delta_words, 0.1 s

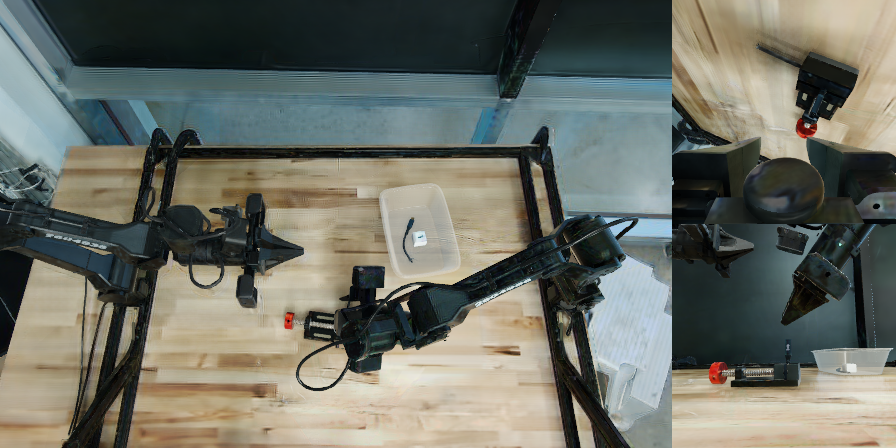R -1 928 255, -57 74 37, -5 41 -91, 42. Camera 1042, -2 90 43, 100 2 0

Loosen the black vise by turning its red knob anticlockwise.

R left 28 down 8 near 12 cw 3 tipleft 2 open 1
